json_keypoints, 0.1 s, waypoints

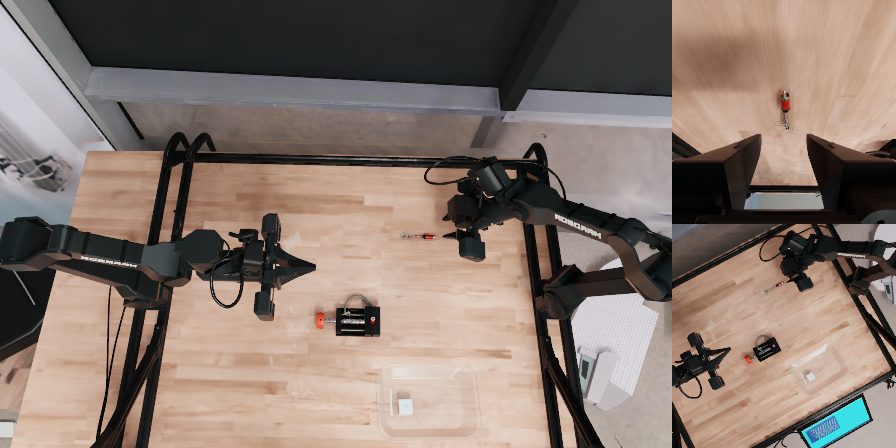R 239 -165 71, 56 -3 -83, 4 100 -1, 39. Camera 493 275 1124, 1 -39 -92, -100 -3 1
{"arm": {"points": [171.6, -160.5, 169.8, 238.0, -194.2, 71.1, 240.5, -135.1, 70.4]}}

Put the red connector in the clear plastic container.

{"arm": {"points": [174.1, -160.6, 168.7, 239.7, -193.3, 69.5, 242.1, -135.4, 68.9]}}
